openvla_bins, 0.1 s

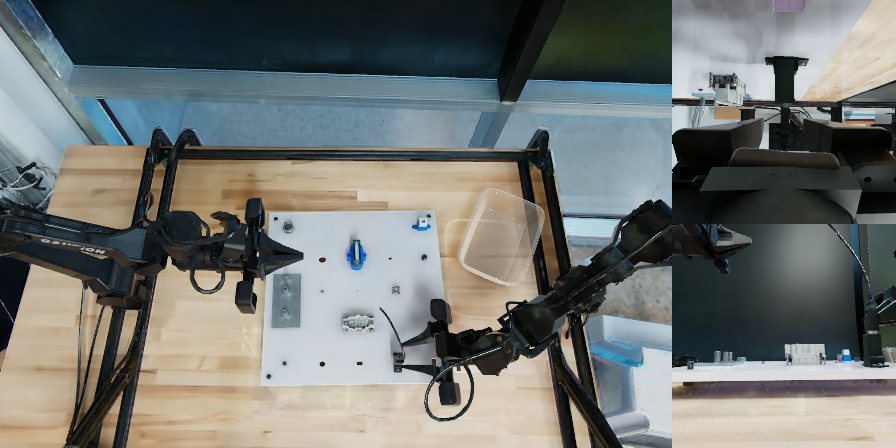R 134 250 932, -90 20 39, 2 91 -42, 35. Camera 1042, 0 -42 -91

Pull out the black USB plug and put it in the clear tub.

126 129 128 128 128 128 109
